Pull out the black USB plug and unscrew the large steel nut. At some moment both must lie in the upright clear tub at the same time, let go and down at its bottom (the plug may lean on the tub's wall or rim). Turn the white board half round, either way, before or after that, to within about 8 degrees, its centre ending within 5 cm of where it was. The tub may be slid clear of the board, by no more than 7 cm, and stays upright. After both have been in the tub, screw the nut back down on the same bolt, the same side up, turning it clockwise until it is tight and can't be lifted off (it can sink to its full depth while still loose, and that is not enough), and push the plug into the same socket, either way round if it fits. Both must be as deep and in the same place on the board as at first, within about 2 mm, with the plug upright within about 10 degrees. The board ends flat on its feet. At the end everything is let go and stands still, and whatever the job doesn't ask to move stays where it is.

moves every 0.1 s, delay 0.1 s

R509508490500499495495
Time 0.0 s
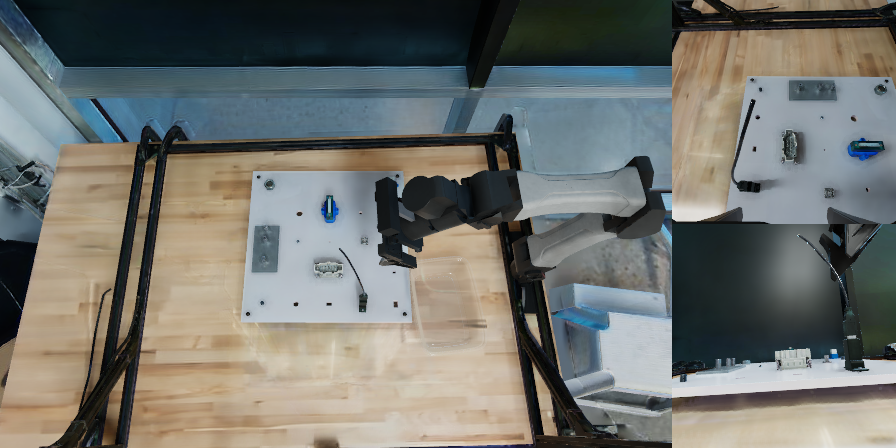C567 R519716332426567496498503600073

R518515480501499490495
R522519476501499487500
R523521476501501486496
R523523477501502486495
R521523478501503486500
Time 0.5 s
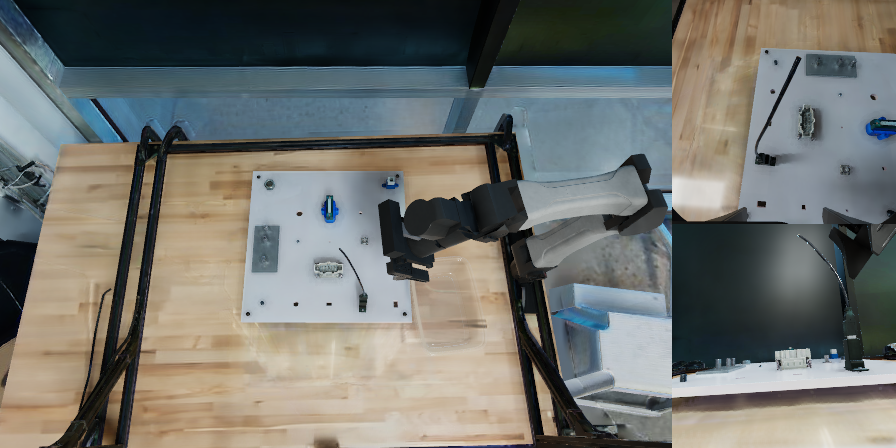C567 R528721322437577494493502600058

R522526477501503485500
R524529476502503483495
R522528477502503484495
R523528477502503483493
R524528476502503483500
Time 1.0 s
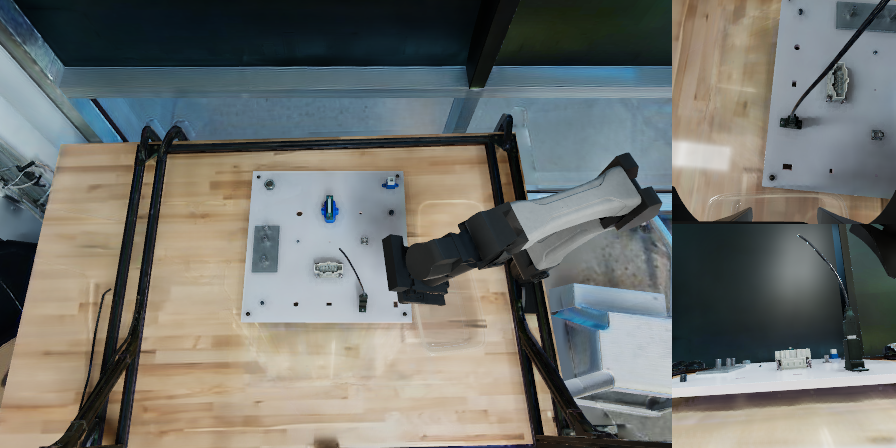C567 R537729312452588494491502600056

R523526477502503484500
R523526475501503485496
R525527475502503484495
R525526476502503484500
R527527475502503483500
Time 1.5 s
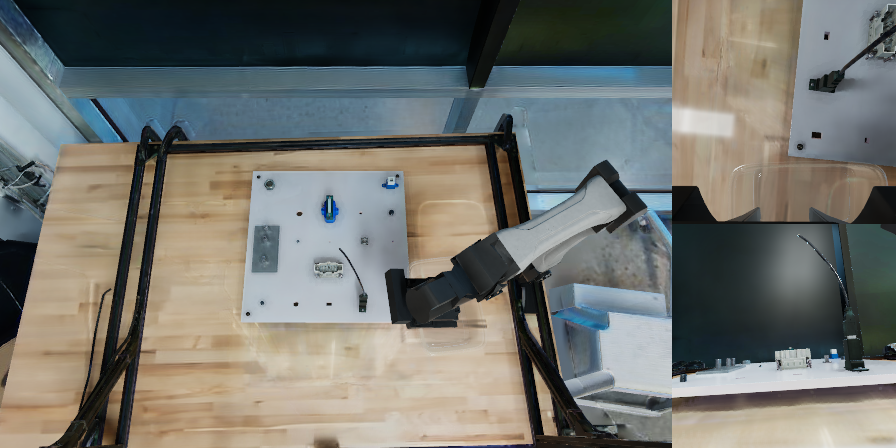C567 R545737303468595495490502600045

R527526475501502483494
R527525475501502483494
R521519482501502487500
R519516485501502488496
R517514487501502489500
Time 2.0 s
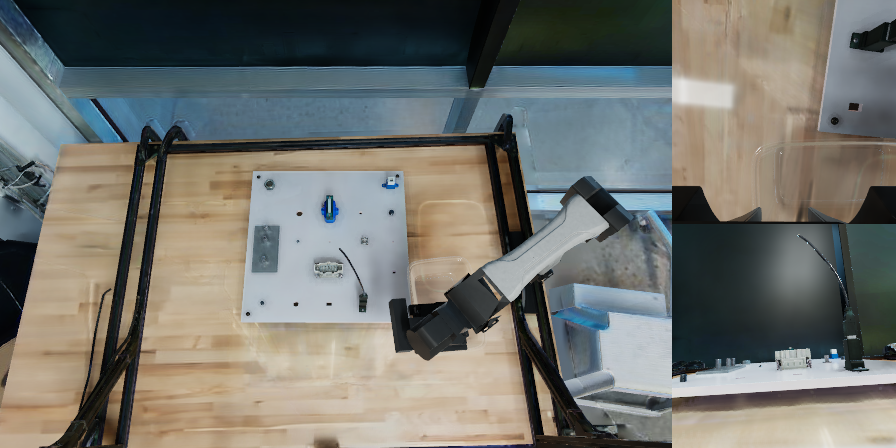C567 R554745294484599497490501600039

R517515486501502489500
R515514487501501490500
R514511490501501491500
R513510491501501492500
R512509492501501493500
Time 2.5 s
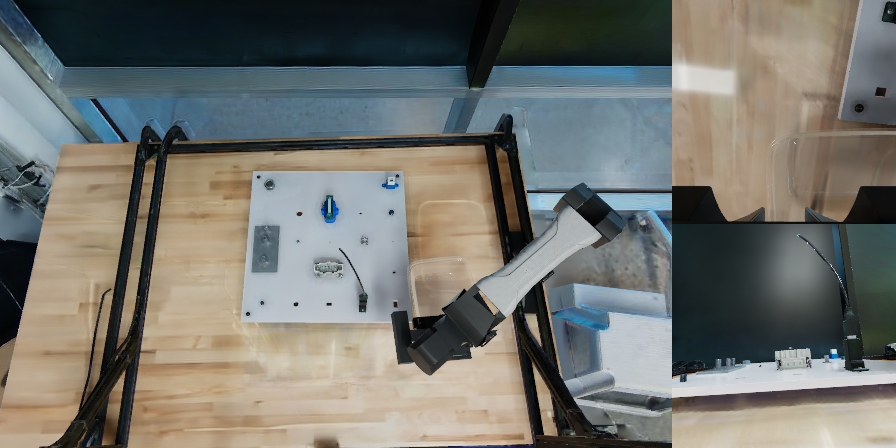C567 R557748290491600497490502600035

R512510492501501493500
R512510493501501492500
R511509494502501493500
R509508496502501494500
R507506497502501495500
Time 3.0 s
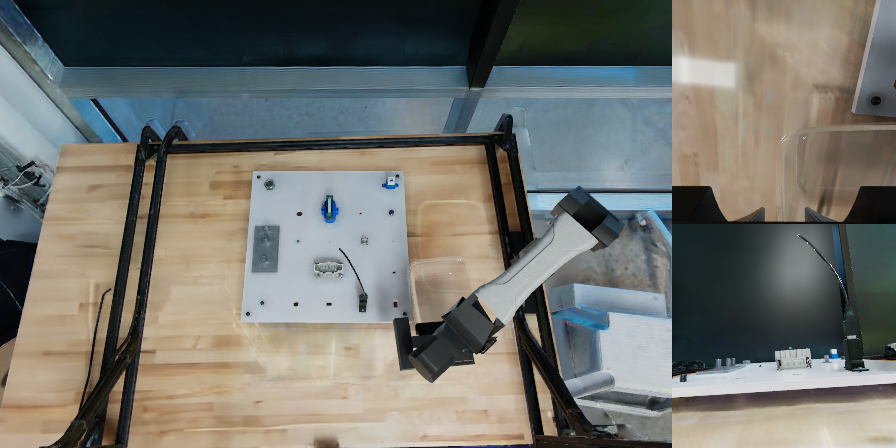C567 R559749288495600497490502600035

R506506499501501495500
R506506499502501495500
R507506500502501495500
R505505500501501496500
R503502499
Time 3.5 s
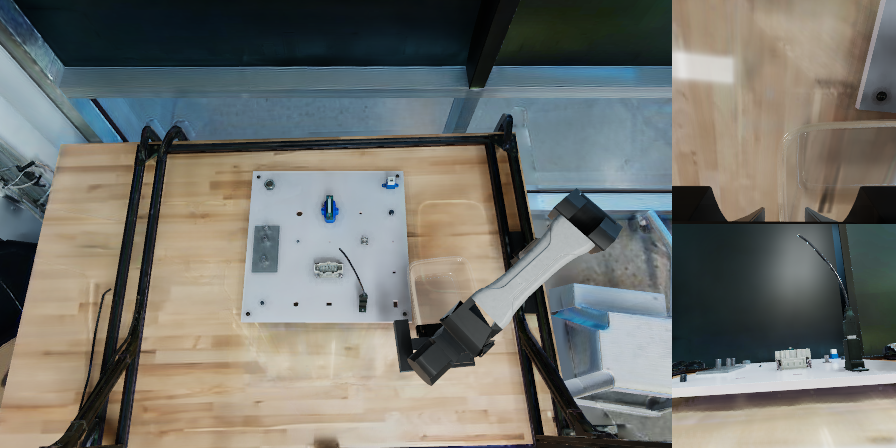C567 R560750287498600498491501600035

R503501500
R502501500
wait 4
R500507501
R500512501
R501516502
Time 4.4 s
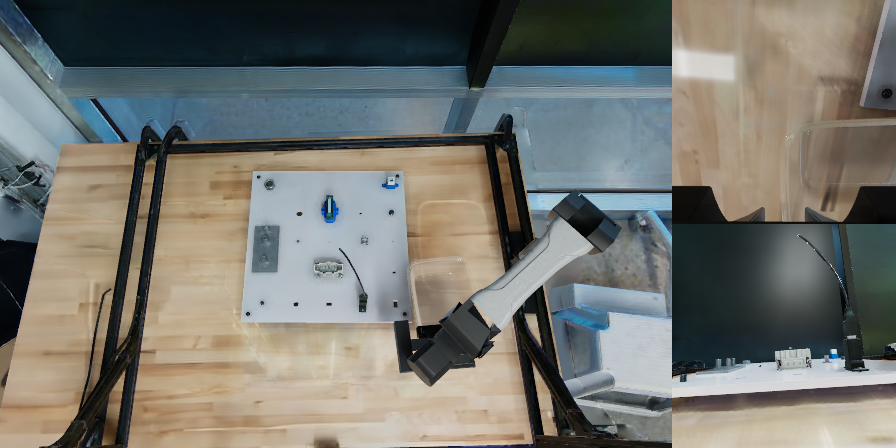C567 R560751286498600497492502600035

R503515504
R504514505502500499495
R502513504501500500495
R502514504
R503514504
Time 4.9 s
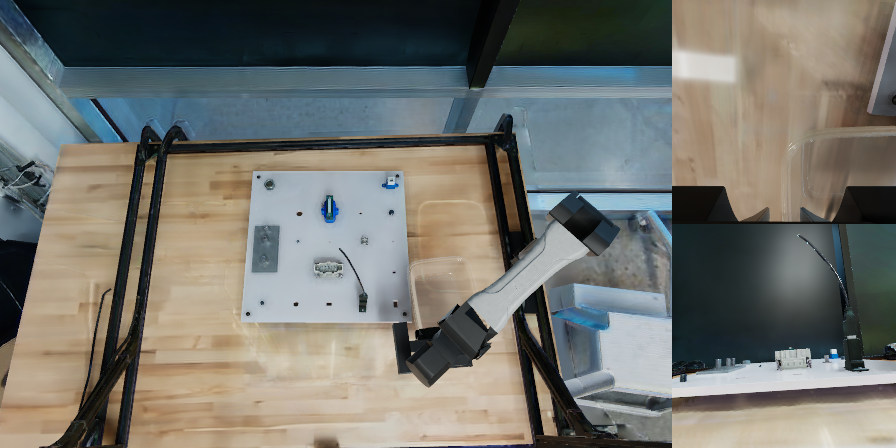C567 R560755286498600497492503600029

R503515505
R503513504
R503510504
R502507504
R502506504
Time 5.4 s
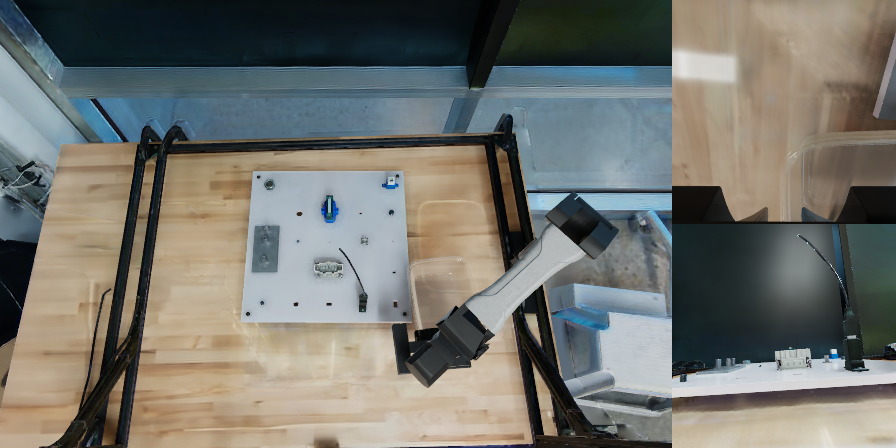C567 R560757287498600497492502600029

R502506504
R502504504
R501502503
R499501501
hold
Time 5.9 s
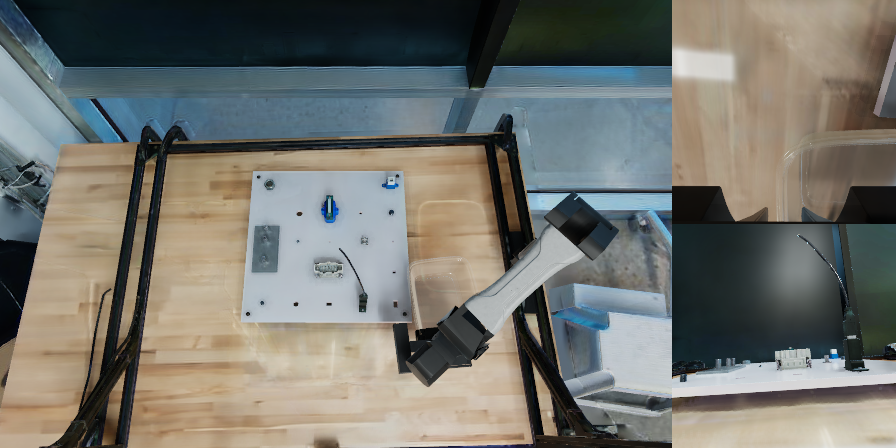C567 R561759287499600498492502600029

hold
R500500501500500500471
R500500501500500500471
R500500501500500500485
R500500501500500500490
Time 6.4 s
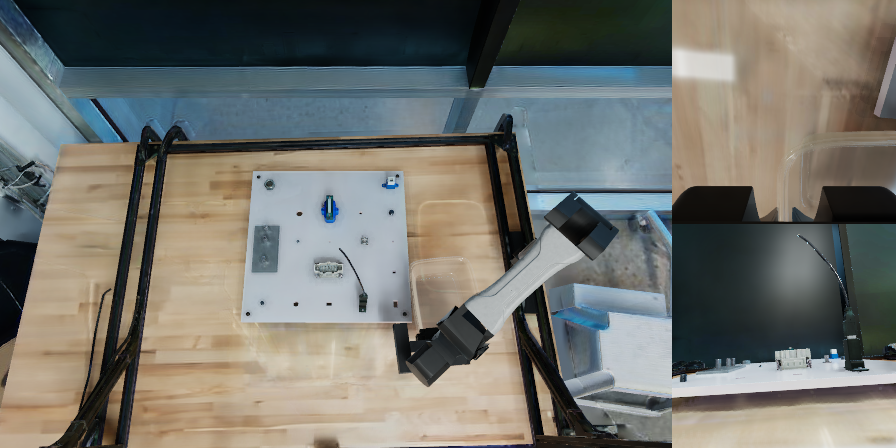C567 R561759287499600498492502600010

R500500501500500500490
R500500501500500500490
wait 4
R502500493
R504500487
R506500481
R506499475
R506499472
R505499473498503498491
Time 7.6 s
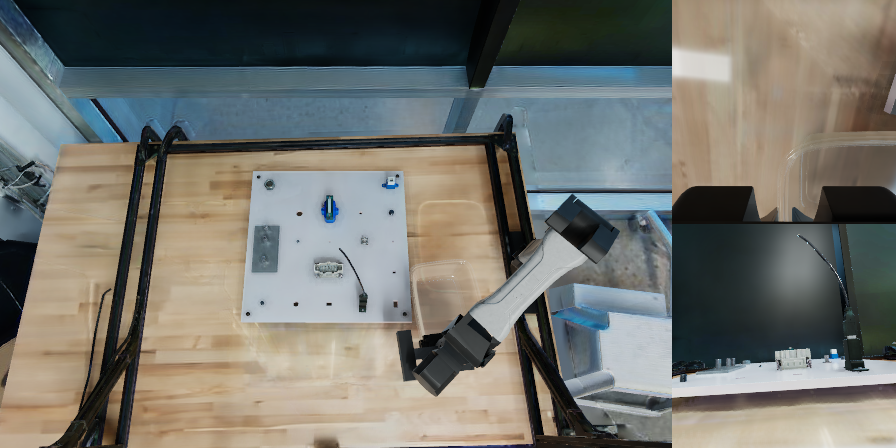C567 R563759285497600500489499599010

R504499475498503498491
R503499480497503498491
R503499481497503498491
R503498480497503498491
R503498478497502498491
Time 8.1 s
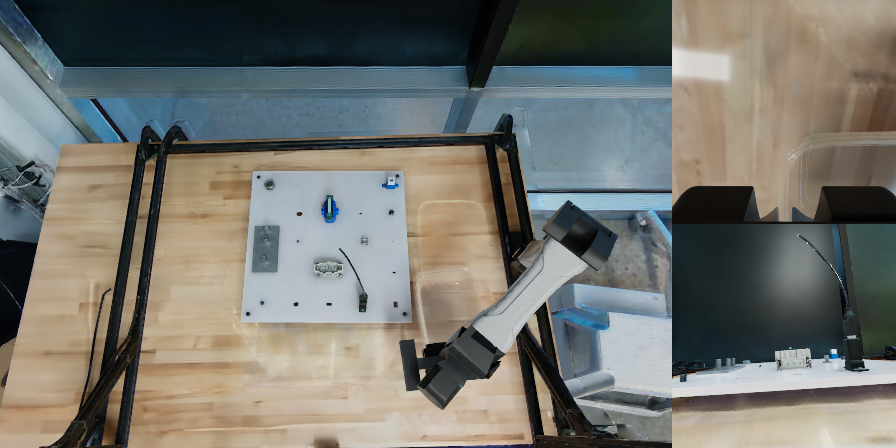C567 R564759281498600501490498599010

R504498477497502498491
R503499479497502499491
R503499482497502499491
R502499485497502498491
R501499486497502498491
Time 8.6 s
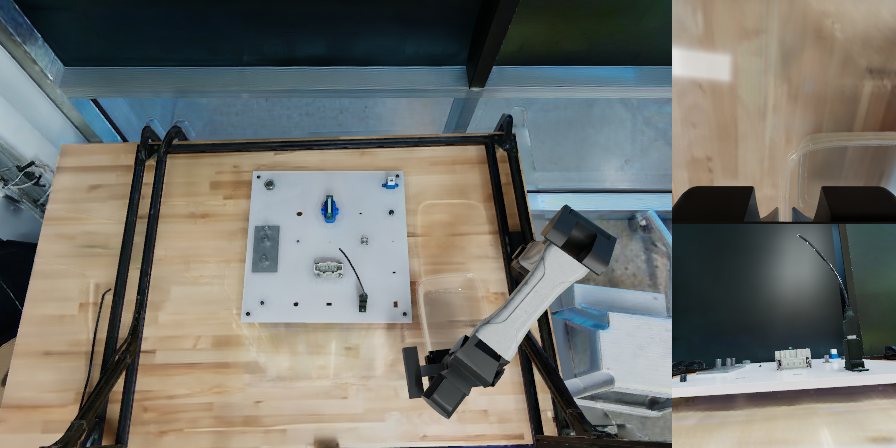C567 R565759278497600501490498599010

R500499486497502498491
R501499486497502498491
R501499488497501499491
R501499489497501499491
R501499490497501499491
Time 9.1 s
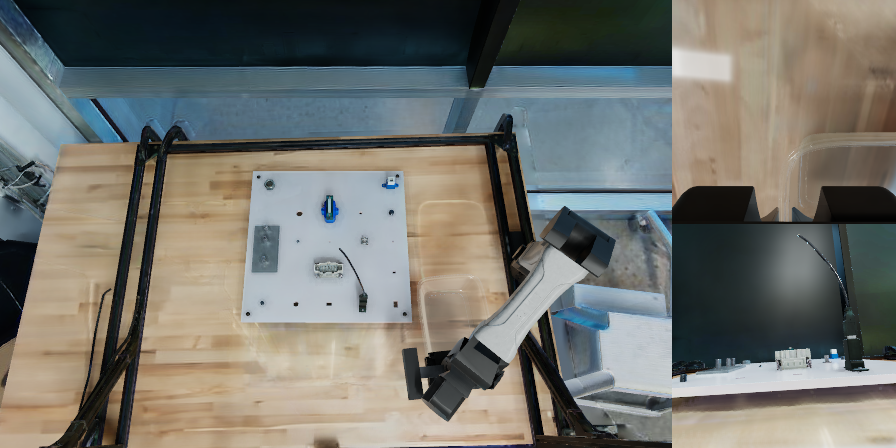C567 R565759277498600501491499600010

R501499491497501499491
R501499492497501499491
R501499493
R501499495
R501499497
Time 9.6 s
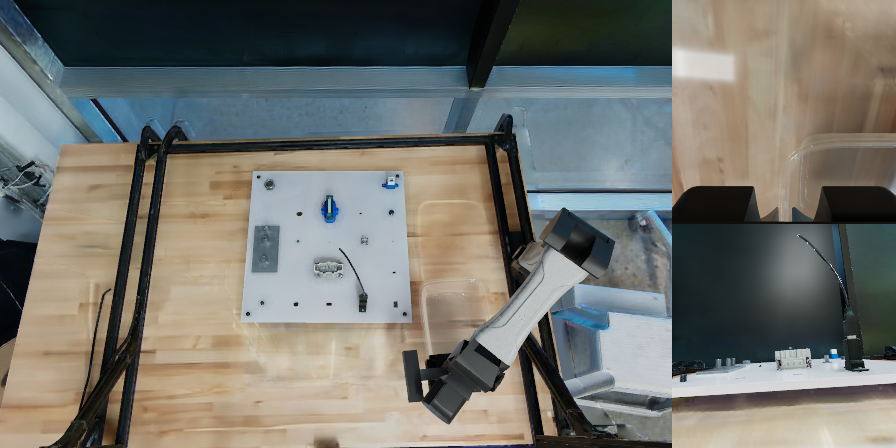C567 R565759275498600500492500600010

hold
hold
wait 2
R500499500500499500525
R500499500500499500525
R499499501500500500522
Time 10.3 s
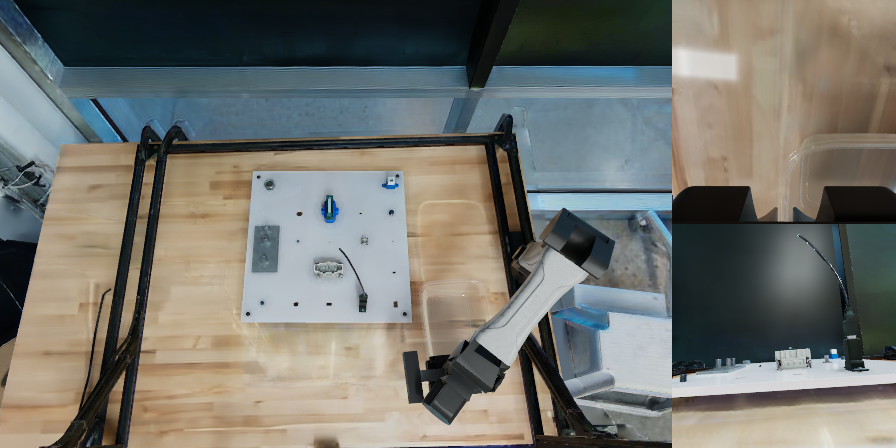C567 R566759273500600497492503600033

R497498505
R496498506502500502500
R496498506502500502500
R496498505502500502500
R497498505
R496485505501500503500
R496472506501500504500
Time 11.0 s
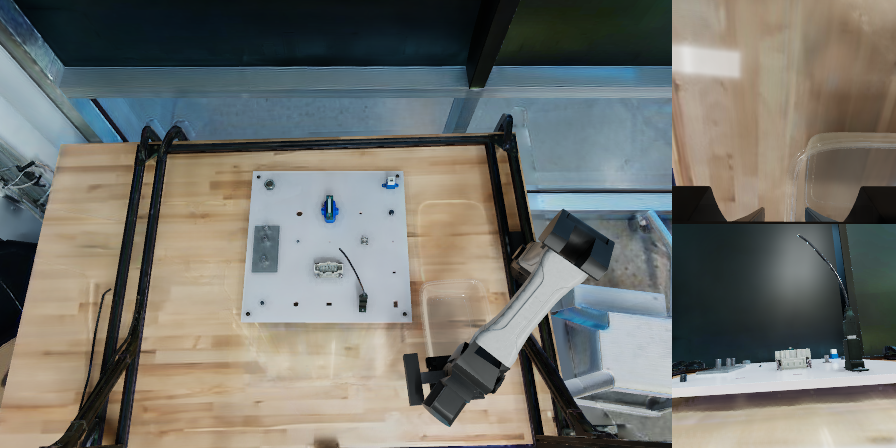C567 R566758274501600499491501600035

R486471511499501511500
R477474517497501517500
R471481529498502522500
R468489537500503524500
R480498533504502516500
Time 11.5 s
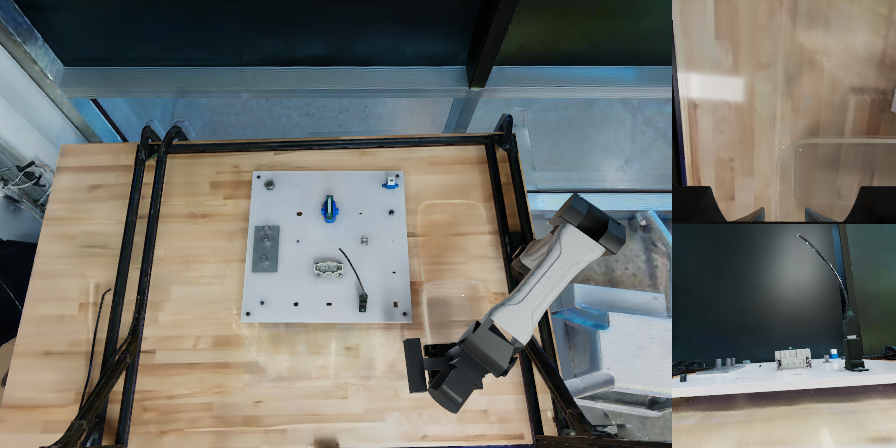C567 R558748279480598494494505600035

R481501534505501516500
R477501535504501519500
R484500532504501514500
R482498534504502516500
R478499535503502519500
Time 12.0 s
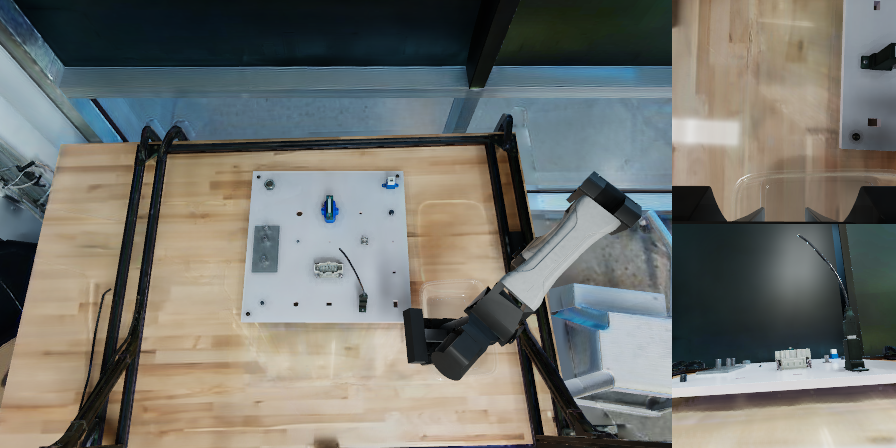C567 R549746288458591495496504600035

R485501532504501513500
R484500535505501514500
R479501535504501517500
R487503531504501513500
R486503533505501513500
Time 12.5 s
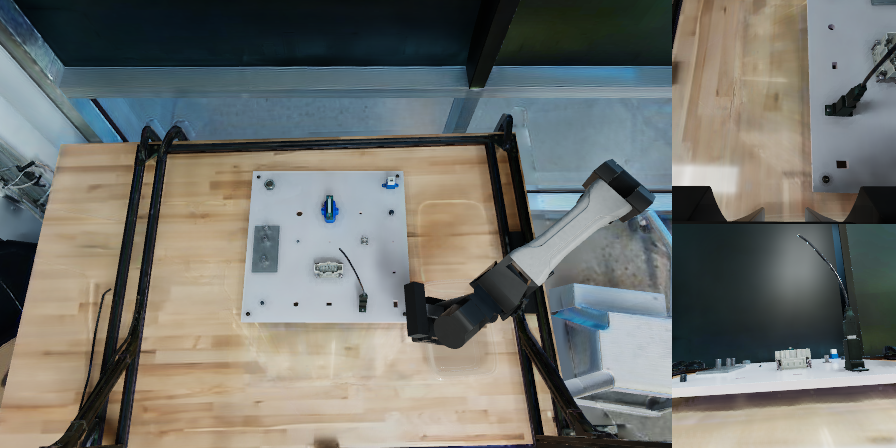C567 R539743298437577496499504600035

R481503532504501515500
R487505529505501511500
R487507528506500509494
R483508524505500509494
R483509525504500508500
